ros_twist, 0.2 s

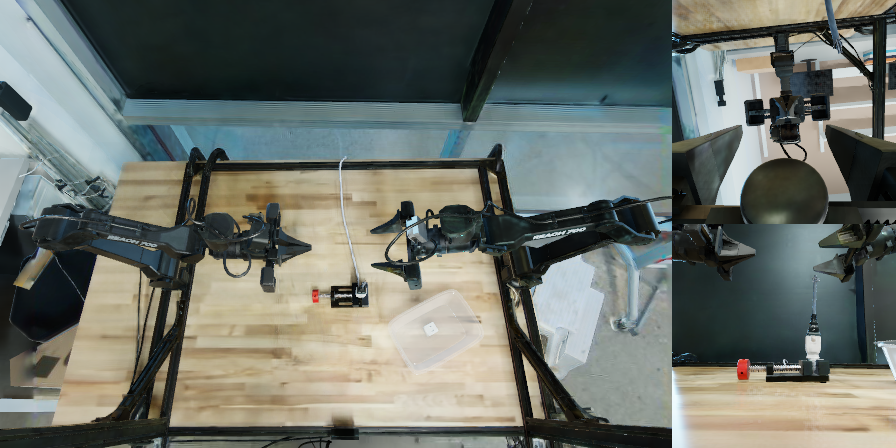R 390 3 250, 96 1 -26, 2 100 9, 77. Camera 466 307 1031, 1 -42 -91, -100 0 -1

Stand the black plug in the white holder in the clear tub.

twist: {linear: {x: 0.013, y: 0.031, z: -0.025}, angular: {x: -0.02, y: 0.75, z: 0.00}}
gripper: {position: 0.069}
